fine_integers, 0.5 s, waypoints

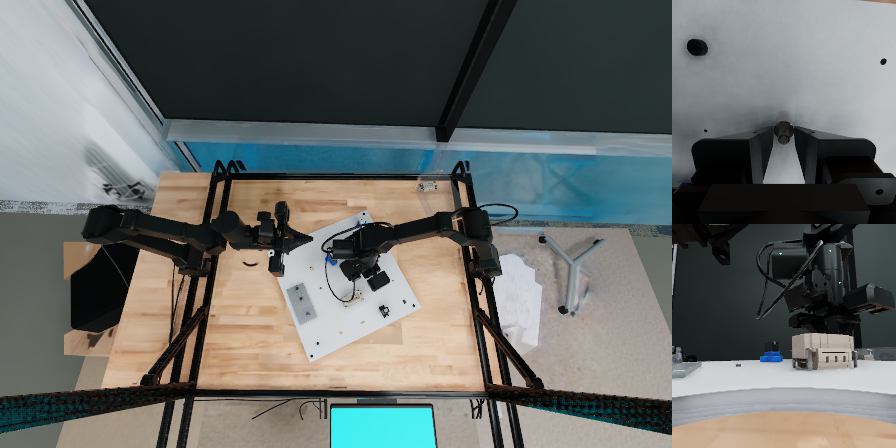R 379 2 43, 0 0 -100, -50 86 0, 18. Camera 466 308 1040, 1 -42 -91, -100 -2 0
37920,230,4340,-8204,30324,-68,1832

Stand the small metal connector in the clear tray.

37791,248,9101,-8204,30324,-67,0
